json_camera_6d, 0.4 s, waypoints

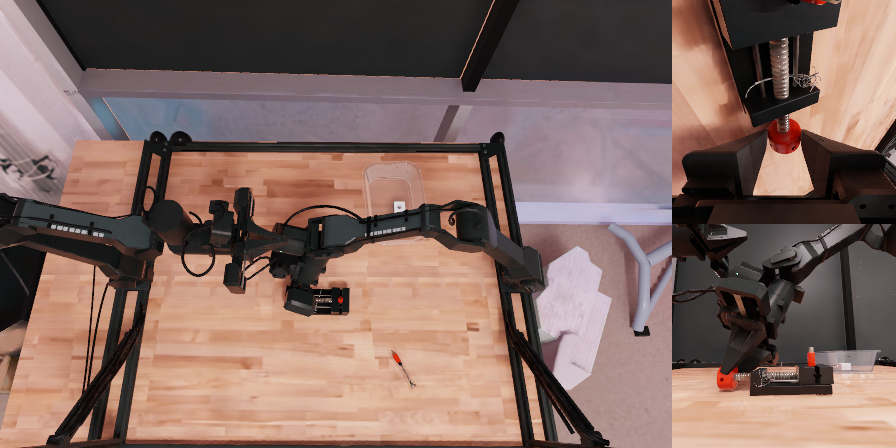R -100 167 1026, -41 70 58, -3 63 -78, 32. Camera 1037, 4 -39 -92
{"arm": {"position": [-0.100, 0.167, 1.026], "rotation": [0.909, 0.341, 0.239, -0.032, 0.629, -0.777], "gripper": 0.032}}

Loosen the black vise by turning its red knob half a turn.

{"arm": {"position": [-0.100, 0.171, 1.027], "rotation": [0.909, 0.325, 0.261, -0.046, 0.702, -0.711], "gripper": 0.047}}
